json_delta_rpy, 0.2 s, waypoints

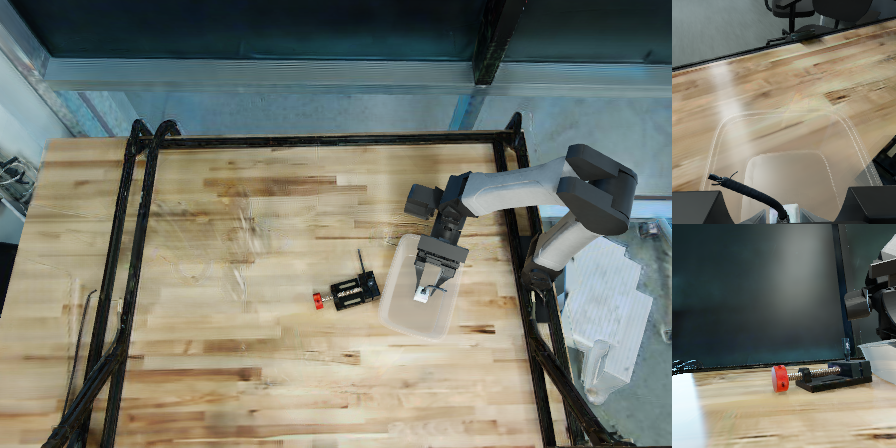R 248 29 42, 31 80 -51, 93 -37 -2, 29. Camera 439 329 1065, 0 -40 -91, -100 1 0

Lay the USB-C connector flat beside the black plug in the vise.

{"arm": {"position": {"x": 0.2, "y": 1.9, "z": 0.1}, "rotation": {"roll": 0.0, "pitch": 0.4, "yaw": 0.1}, "grip": 0.40}}
